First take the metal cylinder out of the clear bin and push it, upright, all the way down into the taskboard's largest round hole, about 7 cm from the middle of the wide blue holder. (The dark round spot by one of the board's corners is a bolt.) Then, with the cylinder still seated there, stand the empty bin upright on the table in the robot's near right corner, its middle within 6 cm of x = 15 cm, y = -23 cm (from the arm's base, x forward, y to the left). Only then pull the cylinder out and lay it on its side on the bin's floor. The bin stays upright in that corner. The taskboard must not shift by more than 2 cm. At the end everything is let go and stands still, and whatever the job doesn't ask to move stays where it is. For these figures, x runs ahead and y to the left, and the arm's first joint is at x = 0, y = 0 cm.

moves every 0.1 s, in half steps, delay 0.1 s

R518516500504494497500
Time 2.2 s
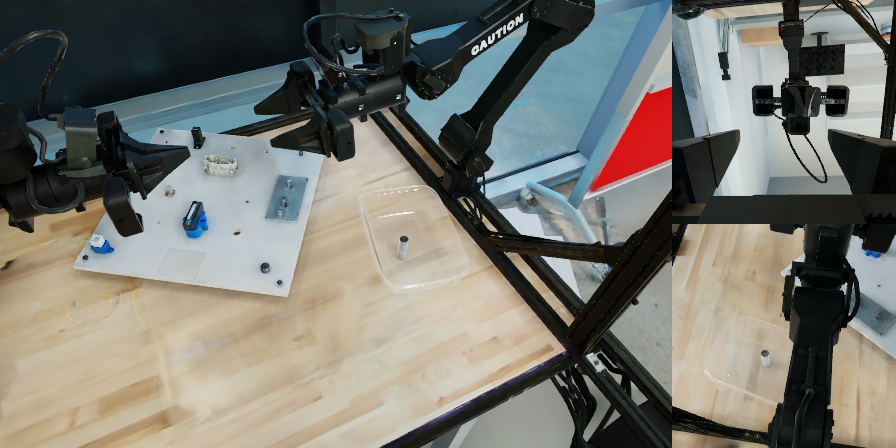C550 R469608379407508464536493407080

R538532501509486496500
R563556500517474488495
R577568499522464487495
R583574500526458484488
R583572500529454483491
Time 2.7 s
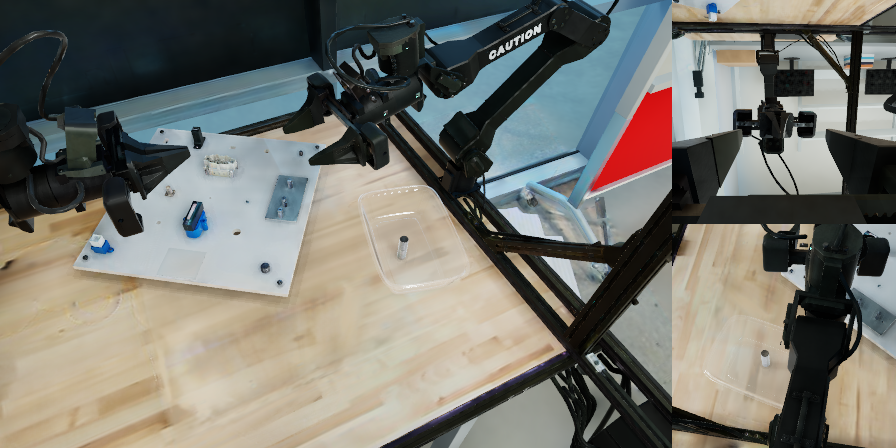C550 R484621380419522446556501417072

R580566501529454483486
R578566501527454482491
R578564501527454482486
R579562500527454482491
R579570500527454482486
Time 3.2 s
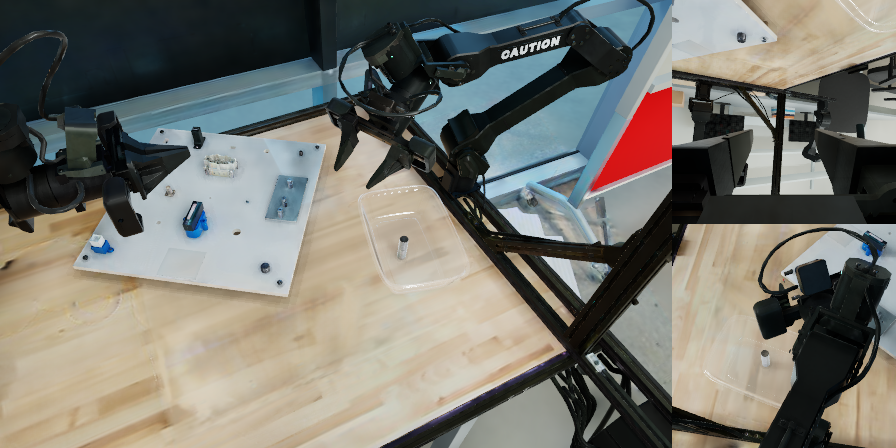C550 R504637380451548427585507447051

R580572502527454482491
R572578503524458483488
R566582502523464485493
R548576502514476489500
R535568502510484494500
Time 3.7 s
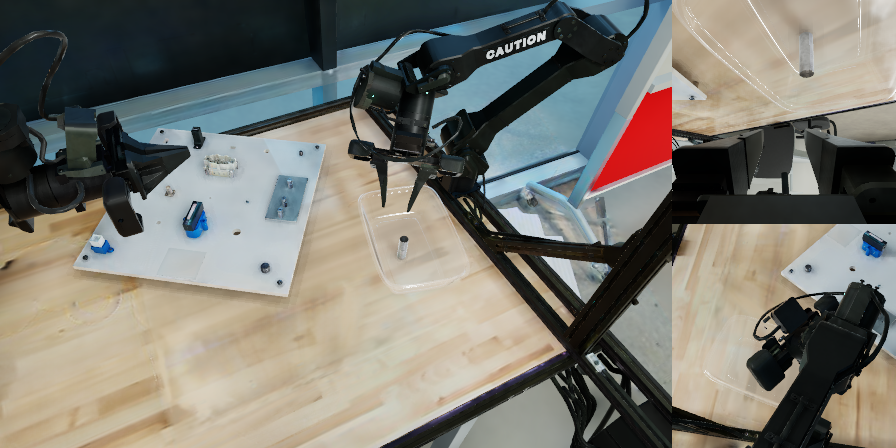C550 R522656380484568428598501480037

R521554502504492497500
R513542500
R506522501
R502506501
hold
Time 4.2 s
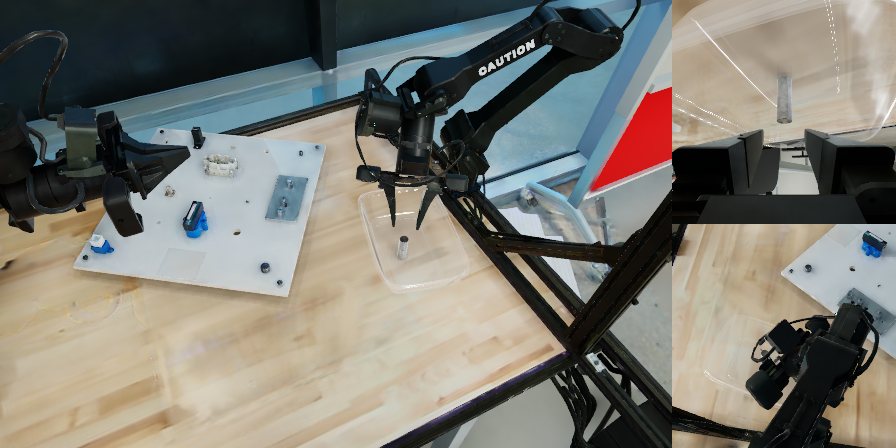C550 R525665381488569429599500483037

hold
hold
R498518486
R496536473
R496536473
R496528482
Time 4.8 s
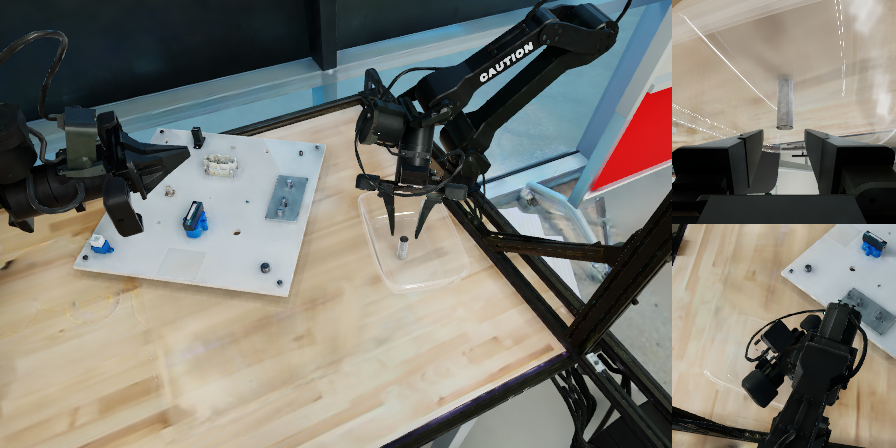C550 R523669377487568428599501483037

R498514490499500502463
R500504496497500501463
R500500500498500499477
R502502501501500498485
R500500500500500500485
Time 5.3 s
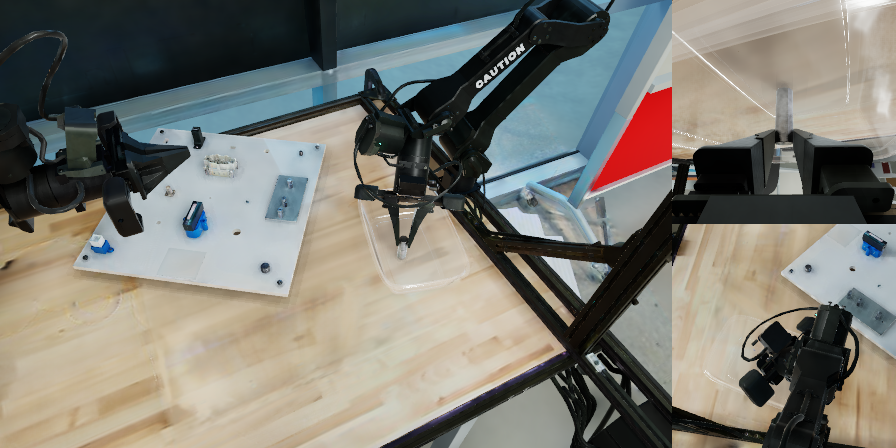C550 R524671376487568428599501483016

R500500500500500500485
hold
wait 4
R500478500
R497454501
R490422502501508498490
